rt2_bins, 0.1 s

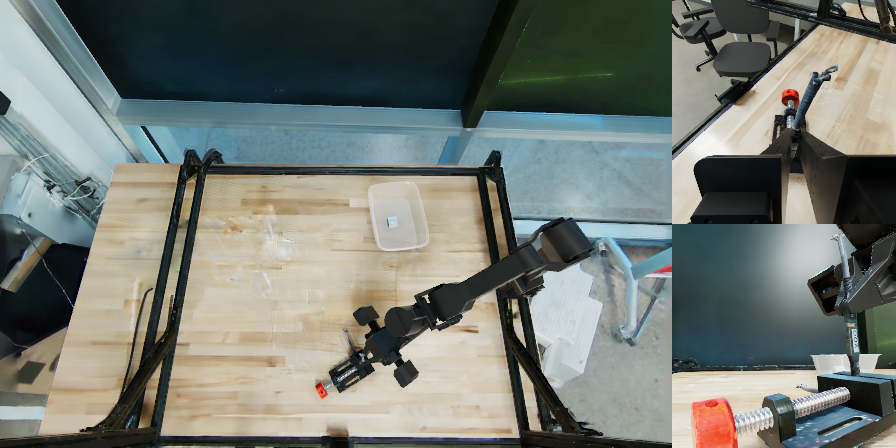R 407 203 101, 65 44 -62, 56 -83 -1, 4. Camera 473 306 1051, 0 -43 -90, -100 -1 1

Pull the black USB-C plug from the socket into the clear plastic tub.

0 129 128 129 128 127 128 255
